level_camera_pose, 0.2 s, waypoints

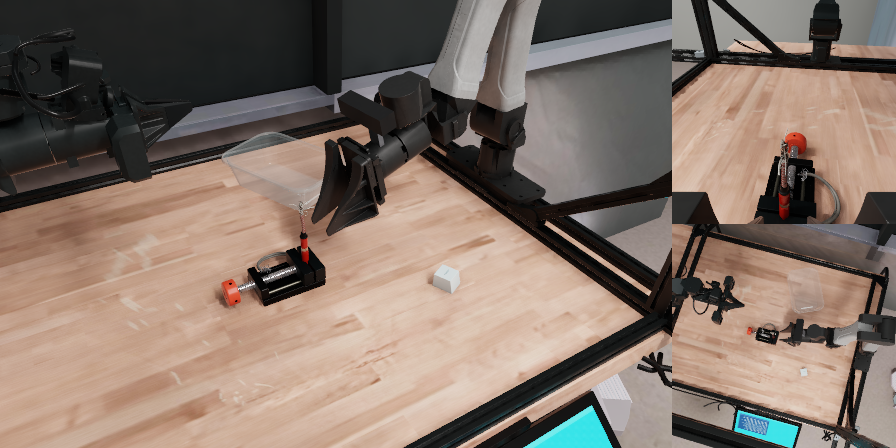R -13 460 641, -77 28 -58, -60 0 80, 34. Camera 545, 0 59 81, 100 0 0
R497615410423528442440500580034

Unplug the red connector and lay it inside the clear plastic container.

R497615410424528442440500580034
